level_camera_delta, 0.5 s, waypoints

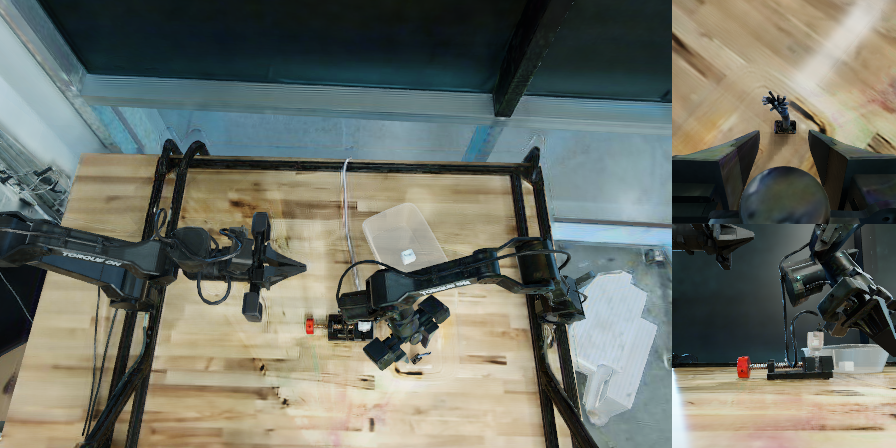R 171 1032 159, 32 85 -42, -80 0 -60, 46. Camera 1082, 0 91 40, 100 0 0

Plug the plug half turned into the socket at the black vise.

R506515492500500500492
